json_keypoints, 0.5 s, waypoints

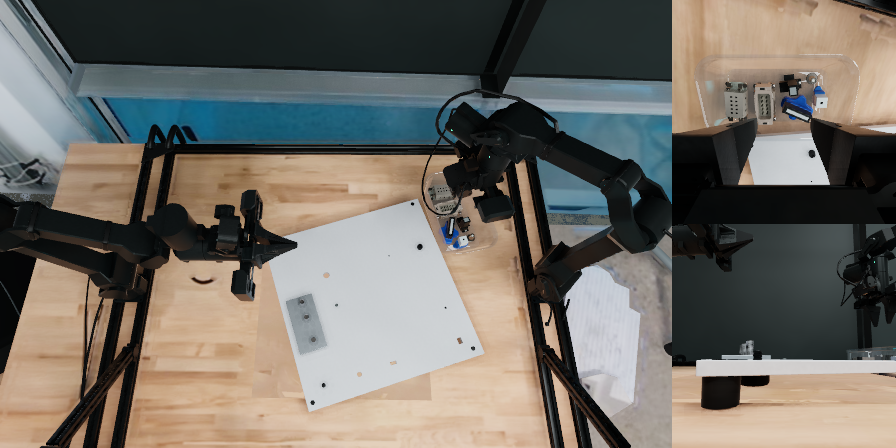R 170 -170 145, -1 0 -100, -23 97 0, 48. Camera 460 311 1030, 1 -42 -91, -100 -1 0
{"arm": {"points": [170.6, -170.1, 265.1, 177.3, -203.1, 145.0, 161.7, -136.7, 145.2]}}

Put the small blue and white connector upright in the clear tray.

{"arm": {"points": [171.0, -210.2, 293.2, 181.3, -258.8, 173.2, 158.4, -161.9, 173.3]}}
